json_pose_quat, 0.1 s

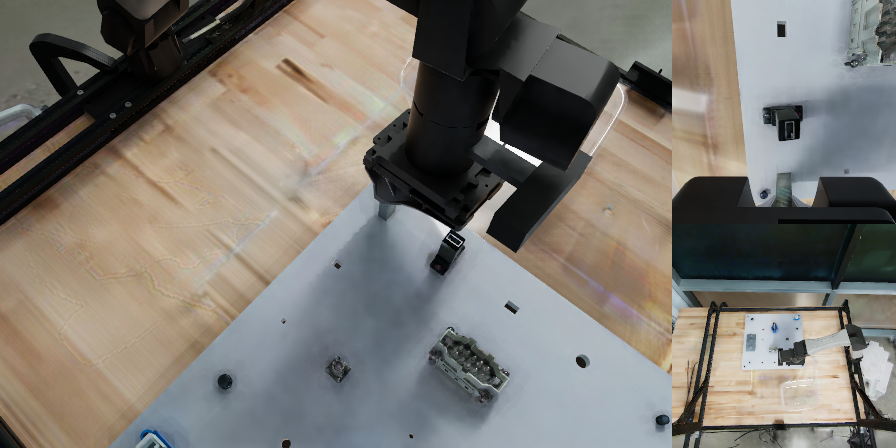R 332 26 67, 6 -10 -99, -1 -99 10, 13. Camera 481 -209 537, -30 33 -89, 74 67 -1
{"arm": {"position": [0.332, 0.026, 0.067], "rotation": [0.051, 0.998, -0.004, 0.031], "gripper": 0.013}}

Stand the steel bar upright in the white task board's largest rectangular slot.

{"arm": {"position": [0.331, 0.027, 0.057], "rotation": [0.008, 1.000, 0.005, -0.002], "gripper": 0.000}}
